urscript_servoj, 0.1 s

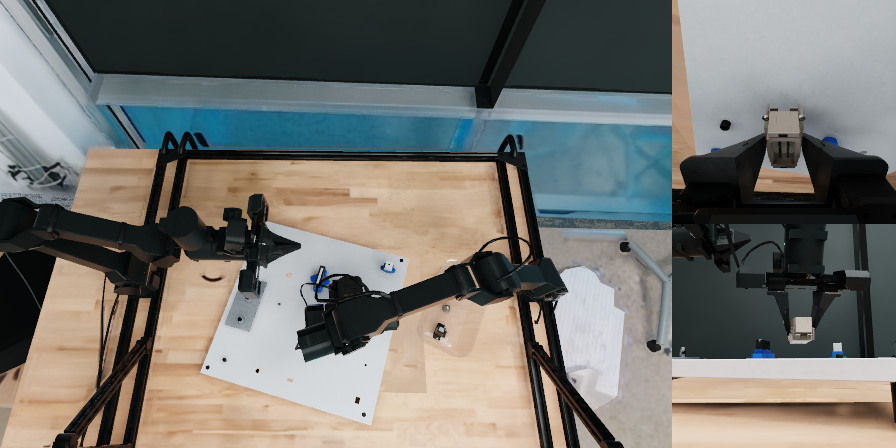R joints 19 136 121 -81 23 104, 435 78 79, 4 -40 -91, 99 10 -1, 33. Camera 459 307 1029, 1 -42 -91, -100 -2 0
servoj([0.3265, 2.3671, 2.1111, -1.4217, 0.3973, 1.8152])
rq_move(149)

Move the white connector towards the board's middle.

servoj([0.3209, 2.3594, 2.0209, -1.3852, 0.4104, 1.9207])
rq_move(255)
